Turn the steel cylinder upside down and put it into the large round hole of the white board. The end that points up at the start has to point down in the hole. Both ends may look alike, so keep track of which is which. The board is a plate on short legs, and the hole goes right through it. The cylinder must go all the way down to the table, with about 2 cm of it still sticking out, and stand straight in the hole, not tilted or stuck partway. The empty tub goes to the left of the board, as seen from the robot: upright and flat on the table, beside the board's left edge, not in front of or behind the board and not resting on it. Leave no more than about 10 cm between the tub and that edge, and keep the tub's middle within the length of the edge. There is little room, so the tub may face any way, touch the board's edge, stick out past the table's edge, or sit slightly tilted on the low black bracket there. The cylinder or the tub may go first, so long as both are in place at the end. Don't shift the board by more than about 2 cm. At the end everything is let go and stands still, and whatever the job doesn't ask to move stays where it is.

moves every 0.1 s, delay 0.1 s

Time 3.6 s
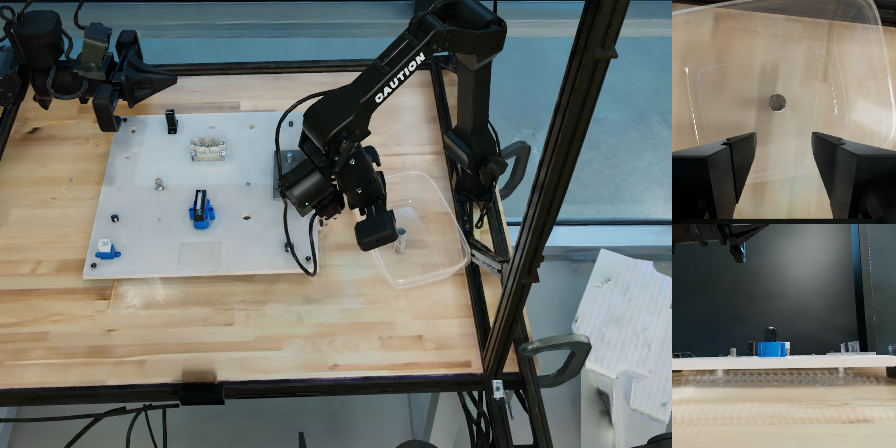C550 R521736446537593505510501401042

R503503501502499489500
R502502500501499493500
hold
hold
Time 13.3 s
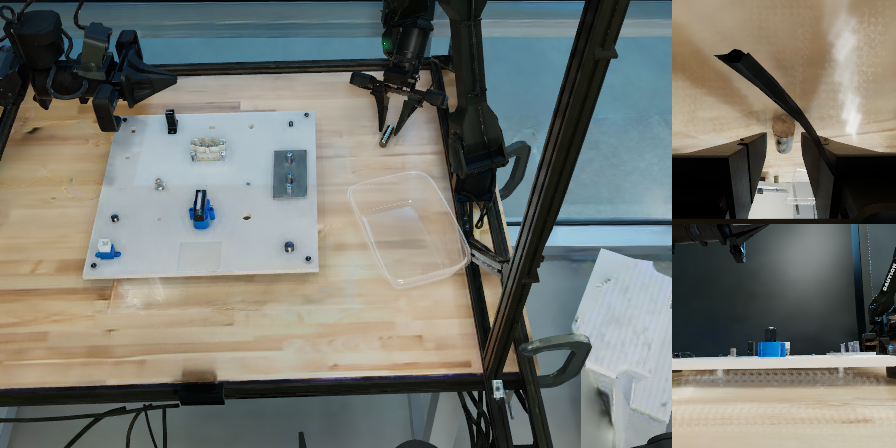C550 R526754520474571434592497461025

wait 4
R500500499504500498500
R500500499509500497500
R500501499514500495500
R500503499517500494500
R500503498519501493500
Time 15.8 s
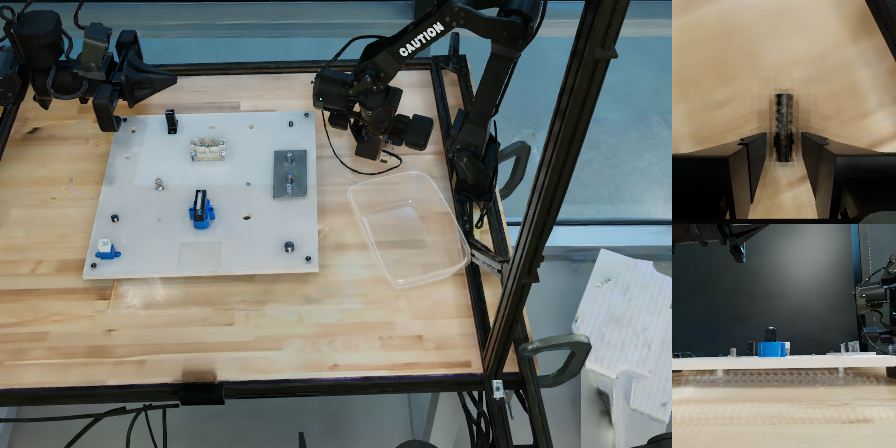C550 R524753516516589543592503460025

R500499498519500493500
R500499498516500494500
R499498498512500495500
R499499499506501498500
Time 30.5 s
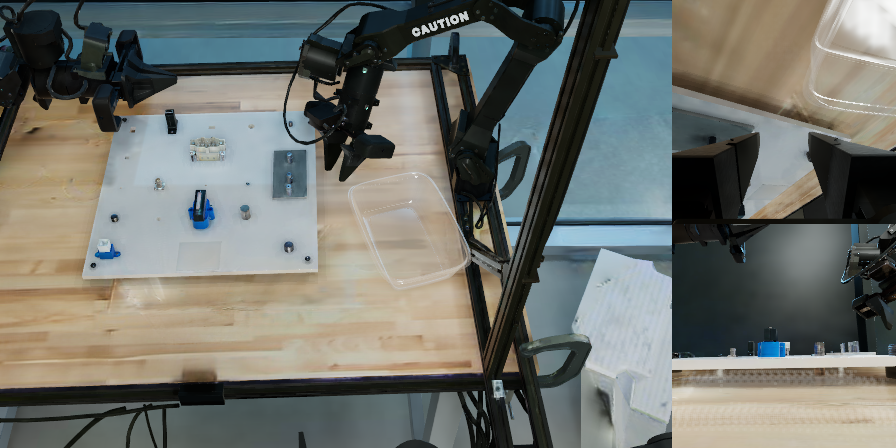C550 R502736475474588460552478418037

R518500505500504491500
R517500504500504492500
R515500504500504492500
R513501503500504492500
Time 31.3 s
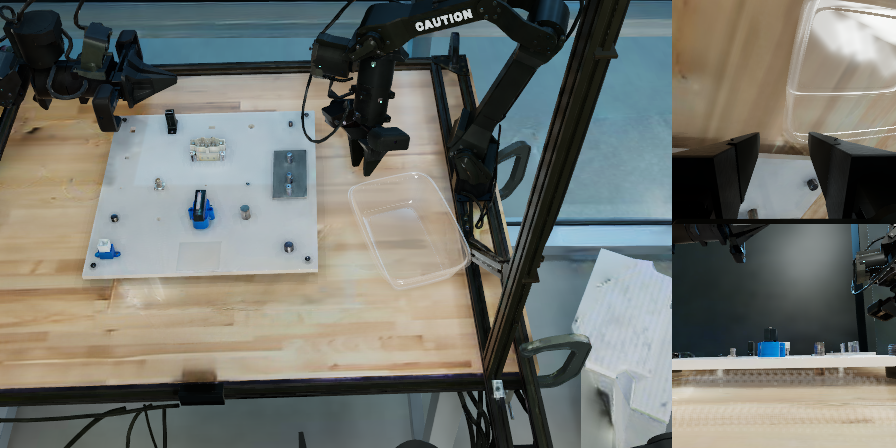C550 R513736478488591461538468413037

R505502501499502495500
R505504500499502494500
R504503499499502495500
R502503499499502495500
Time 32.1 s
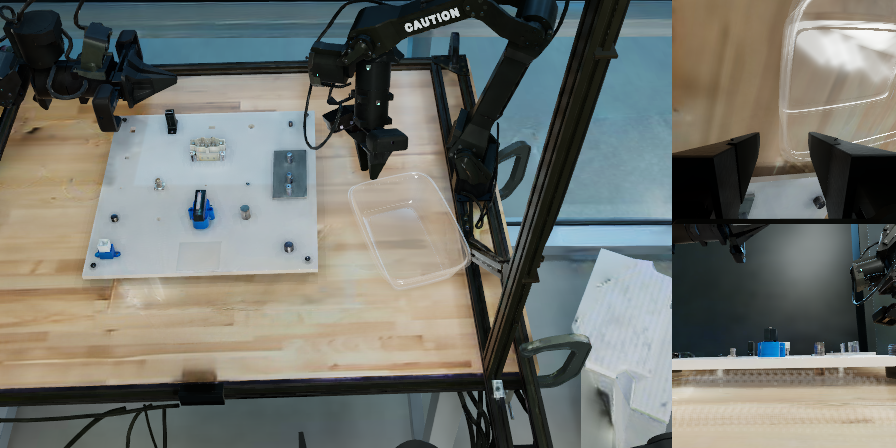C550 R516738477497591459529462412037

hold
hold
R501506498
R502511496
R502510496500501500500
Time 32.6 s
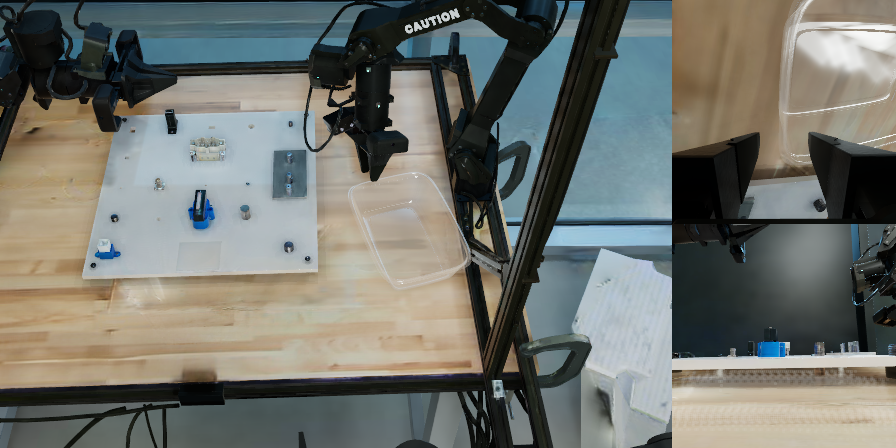C550 R516739477497591459529462412037

R501507497
R501507497
R500507497
R500506498
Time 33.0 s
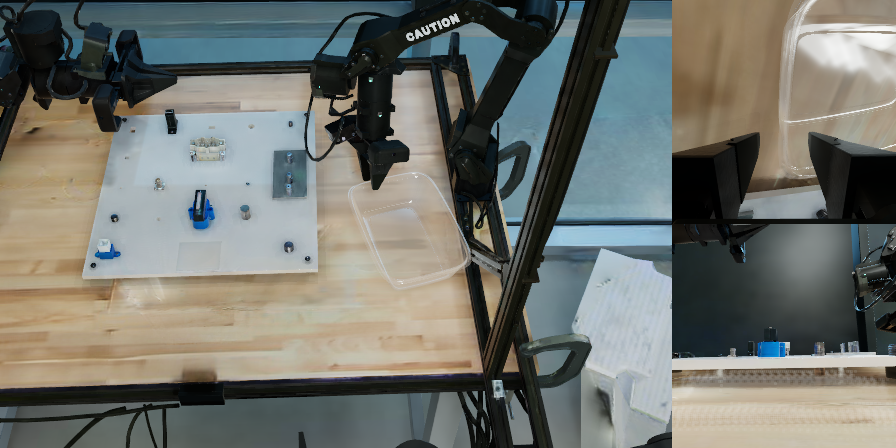C550 R517743476497591460528462412037

R501504498
R501504498
R501505498
R500504498
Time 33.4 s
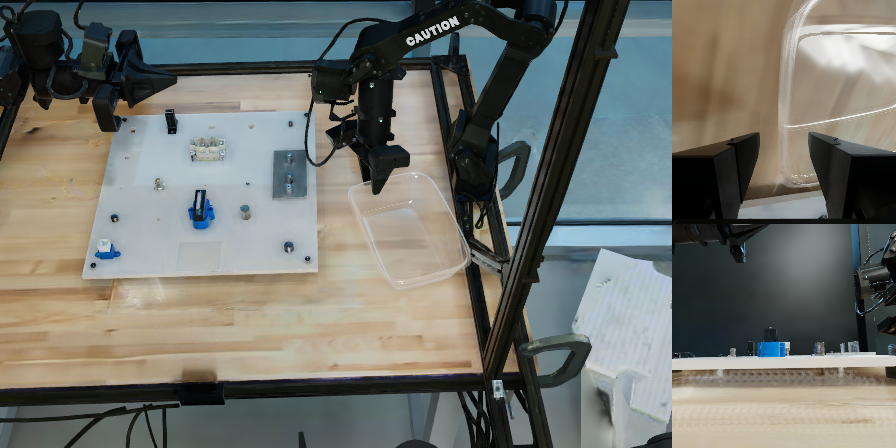C550 R517745475497591460528462412037

R500502499500500501463
R500500500500500501463
R500500500500500500475
R500500500500500500494
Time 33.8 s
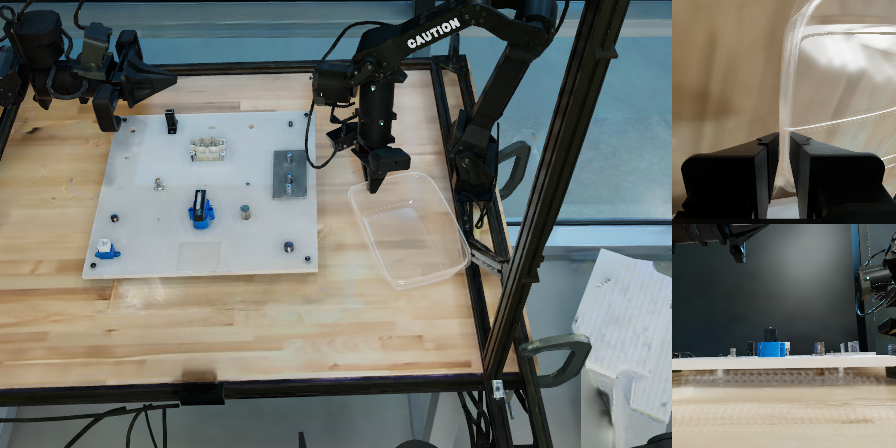C550 R517746475496591460528462412006

R500500500500500500494
R499500500500500500494
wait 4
R500495500501499498494
R500490500502498495494
R500483498503501492494
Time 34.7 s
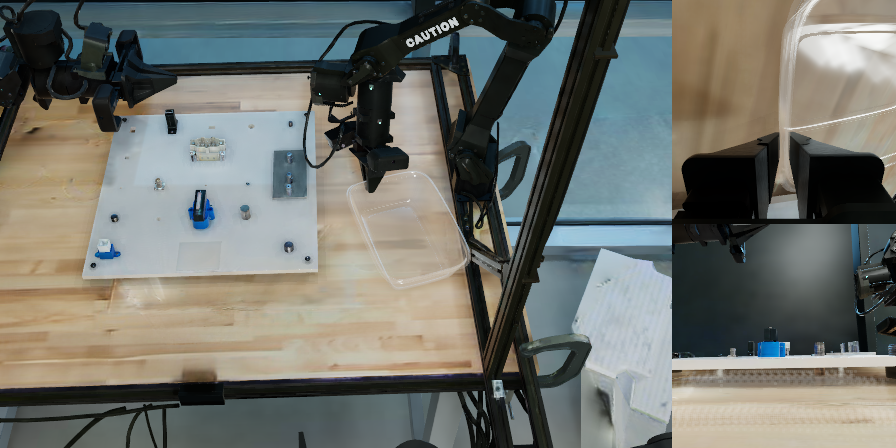C550 R516745475498592460529463412006

R501479496504504489494
R499481489504508487495
R497484483503510487495
R496489478502512486495
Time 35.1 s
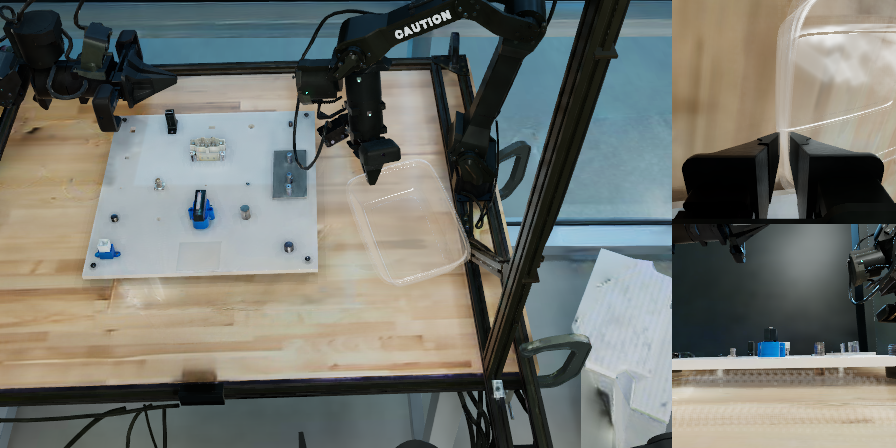C550 R516737471510593464517463409005

R495492477502512486495
R495495476501514491495
R495497475500516496495
R494499476499518501495
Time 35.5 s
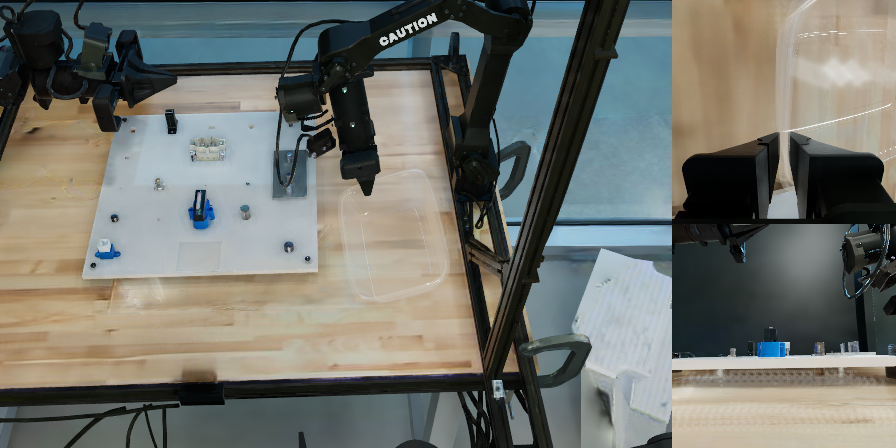C550 R514734462518592464494464407005

R493500476500519505495
R493500477500519506495
R493500478501520505495
R493500479501520504495
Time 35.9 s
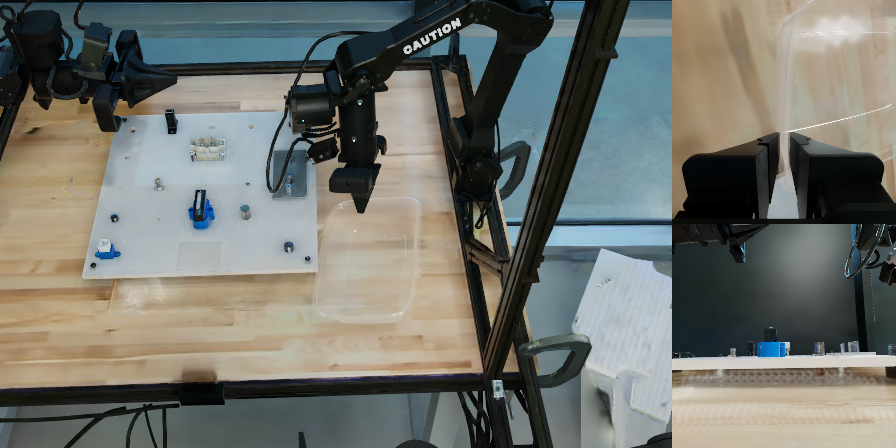C550 R512734452502592461472464411005

R494500479501519505495
R494500480501519505495
R494500481502520504495
R494499482502520504495
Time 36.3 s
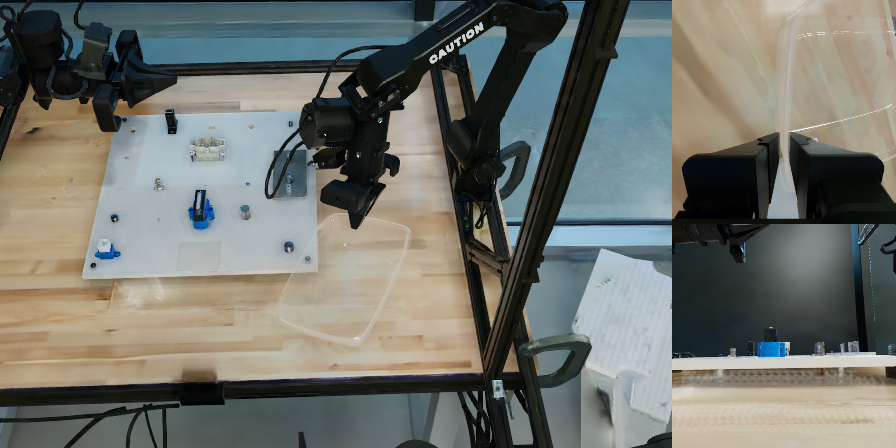C550 R509735444486593465452463420005

R494499483502519504495
R494499484502519504495
R495500484502519503495
R495500485502519503495
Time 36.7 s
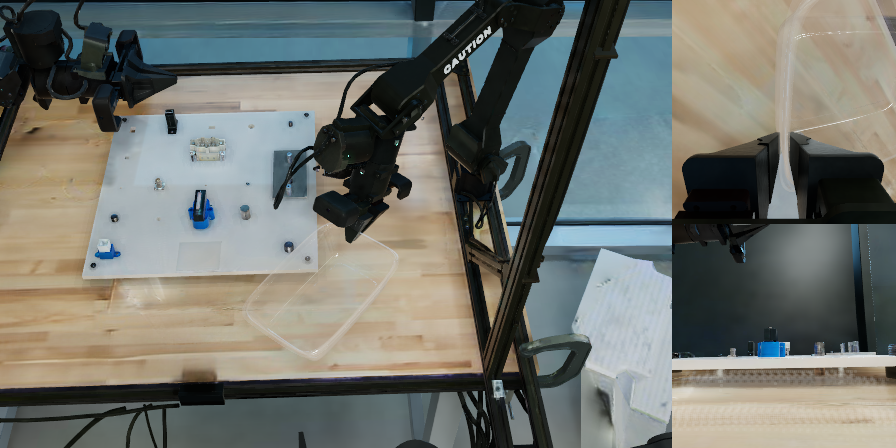C550 R507735436473593474434463434005

R495500485502519502495
R495500486503519502495
R495500486503519502495
R496501487502519502495
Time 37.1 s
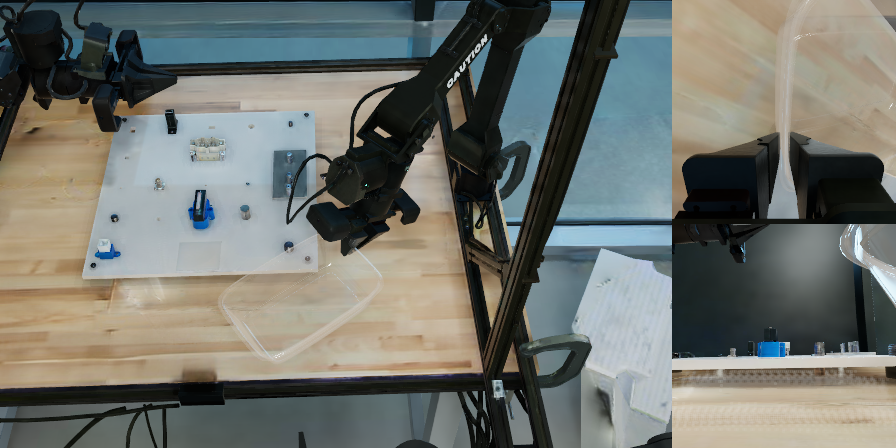C550 R506735430465592486421462452005

R497502488502519502495
R497503490503519501495
R497503490503518501495
R497503491502518501495
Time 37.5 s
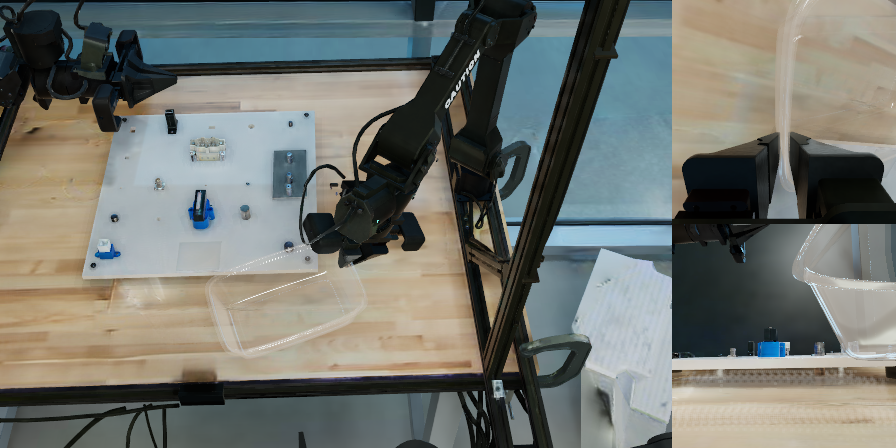C550 R504736425461592499411462473005

R497504491502519501495
R497505493502516501495
R498506494502513501495
R499507495502507500495
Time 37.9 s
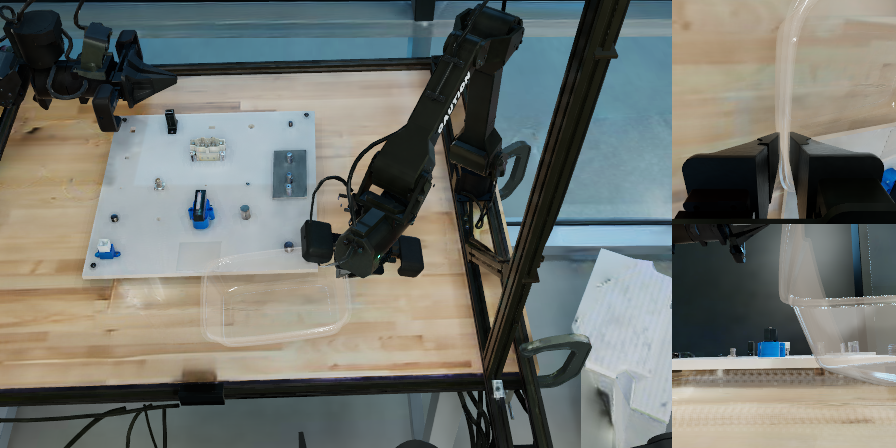C550 R503738421461591511408461493005

R499507496
R499506497
R499507498
R499507499
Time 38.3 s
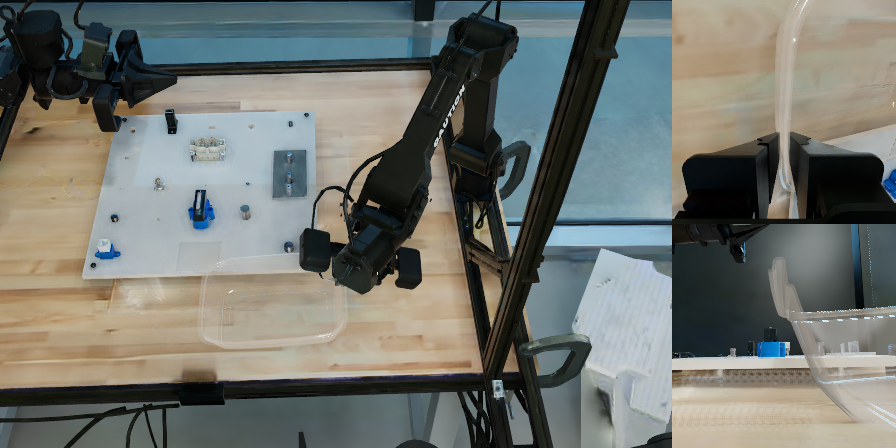C550 R503741420461591514408462497005

R500506500
R500504501
R500504501
R501505500
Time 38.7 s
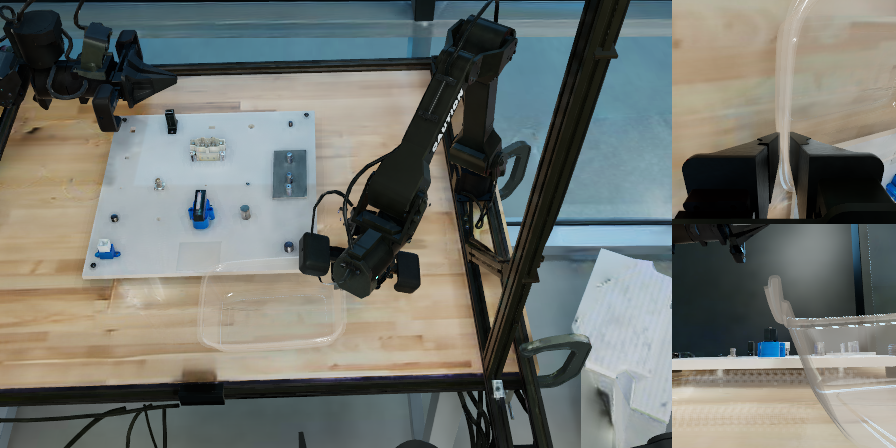C550 R502743419461591514408461497005

R501505500
R500505501
R501504501
R501503501
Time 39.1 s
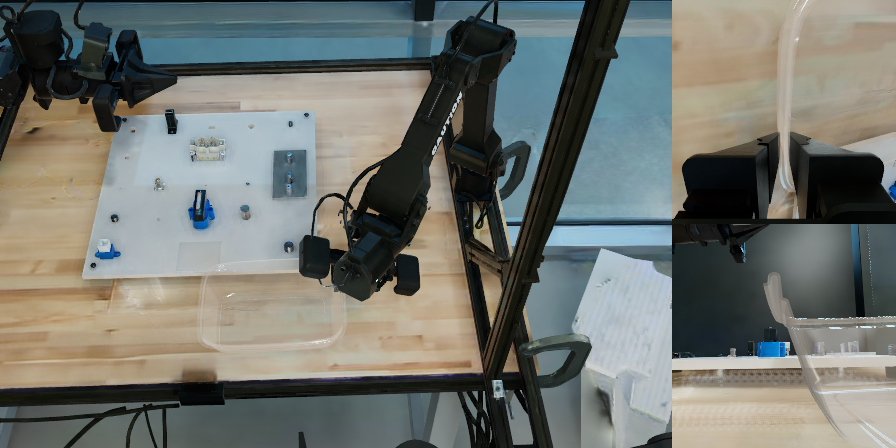C550 R502744419461591514408461497005

R500502501
R500502501
hold
hold
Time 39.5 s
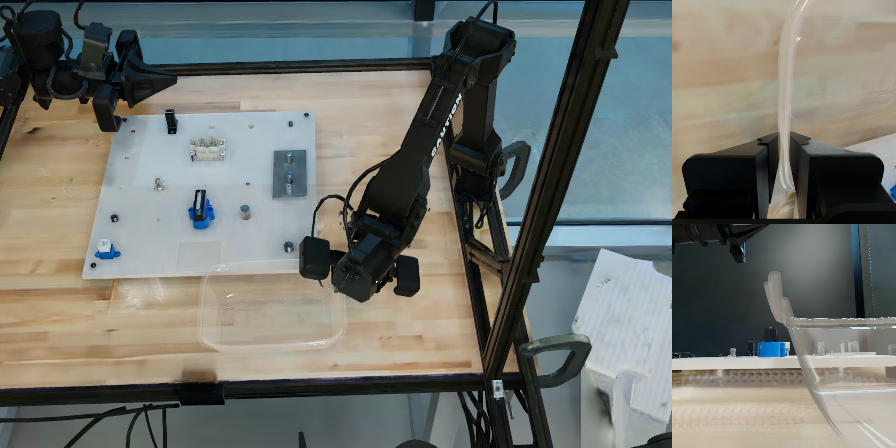C550 R502745419461591514408461497005

hold
R501500501501500500520
R501500501501500500520
R501501500500500500516
R499500499
hold
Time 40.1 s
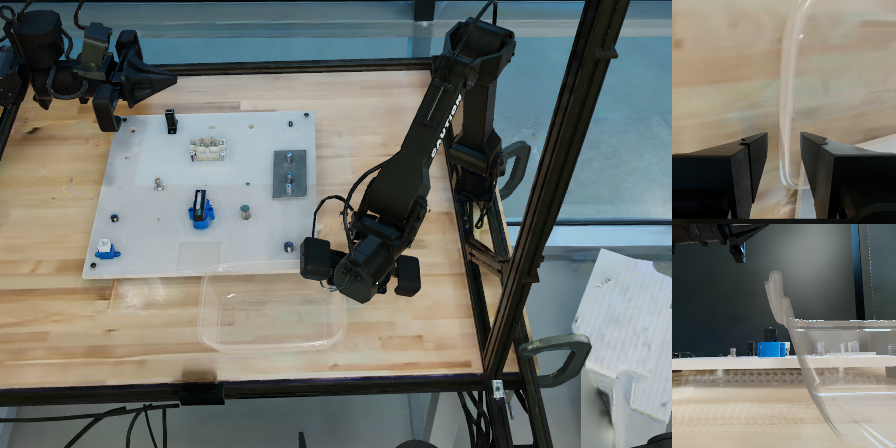C550 R503745420461591515408461496024

hold
hold
R503491500
R506483500
R508475500
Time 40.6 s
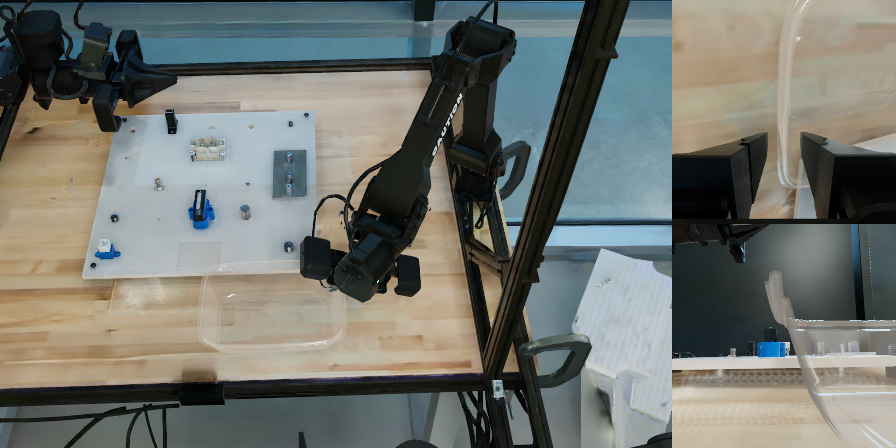C550 R503744419461591514408461497024

R509472502
R506472502
R503474501
R501479500
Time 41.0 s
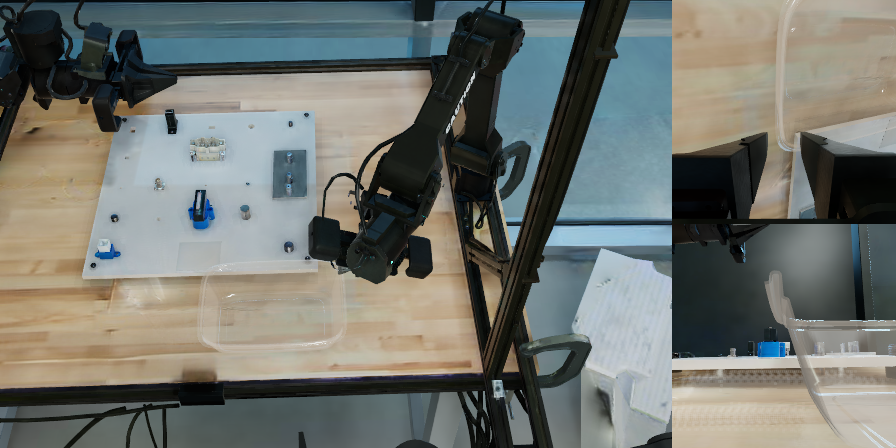C550 R506733420461591515408461496024

R500483500
R500491501
R500496501
hold
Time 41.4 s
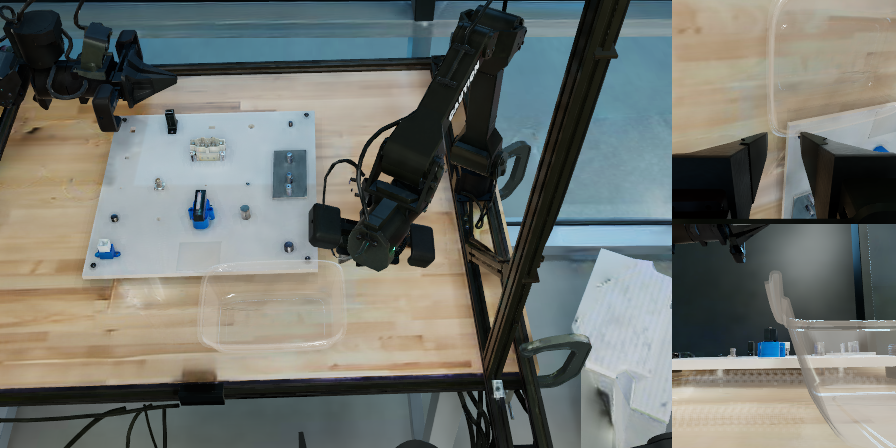C550 R506727420461591515408461496024

hold
hold
hold
hold
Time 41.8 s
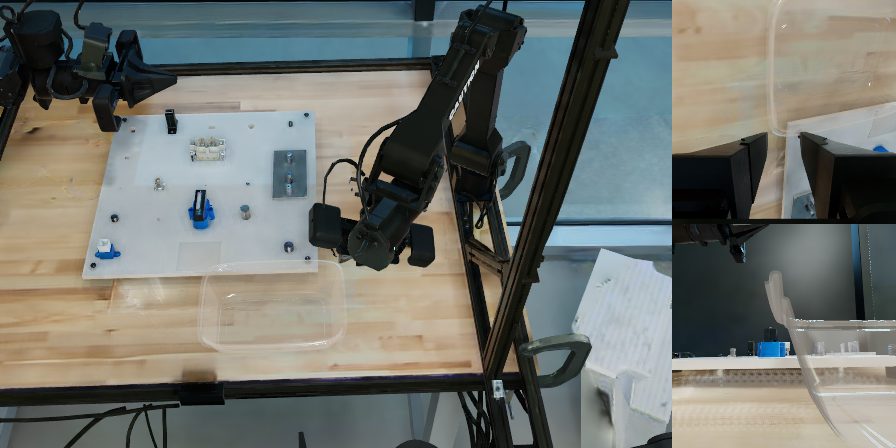C550 R506727420461591515408461496024

hold
hold
hold
hold
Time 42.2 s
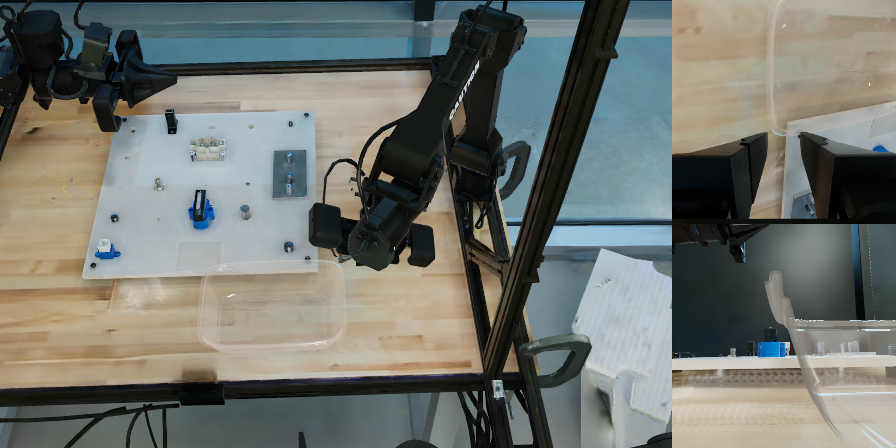C550 R506727420461591515408461496024

hold
hold
hold
hold
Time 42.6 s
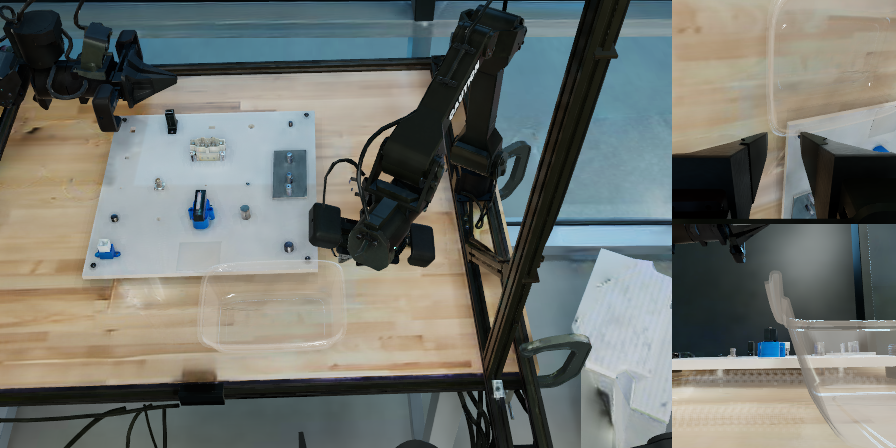C550 R506727420461591515408461496024

done
